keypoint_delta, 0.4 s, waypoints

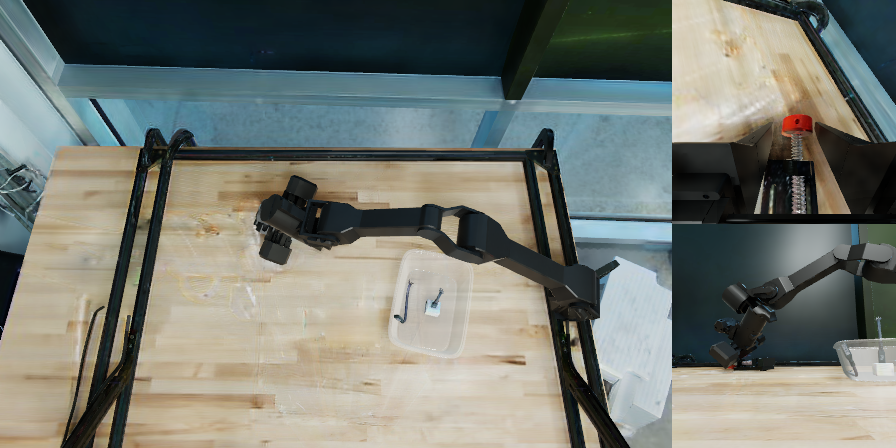R -138 1011 506, -51 67 54, 39 -38 84, 48. Camera 1036, 0 90 43, 100 0 0

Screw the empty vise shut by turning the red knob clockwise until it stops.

R501500502502498505498502495
